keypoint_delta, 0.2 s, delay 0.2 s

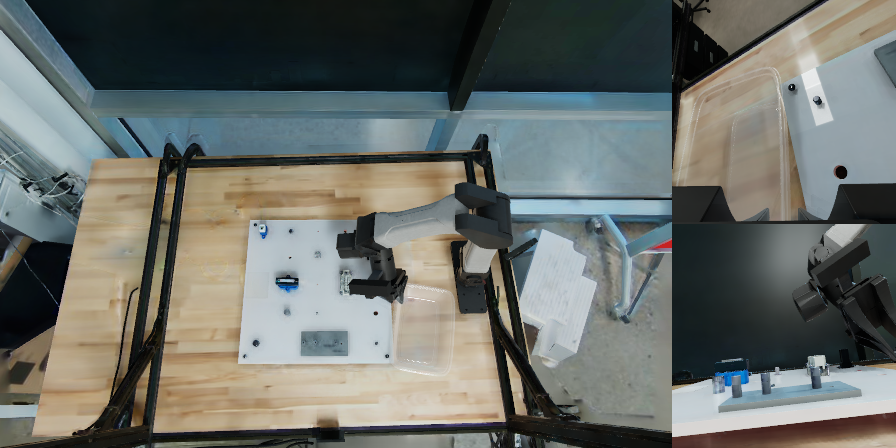R 154 1035 219, 20 65 -73, -88 45 17, 24. Camera 1094, 0 93 38, 100 0 0

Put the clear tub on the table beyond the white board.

R505513494490500497497494496
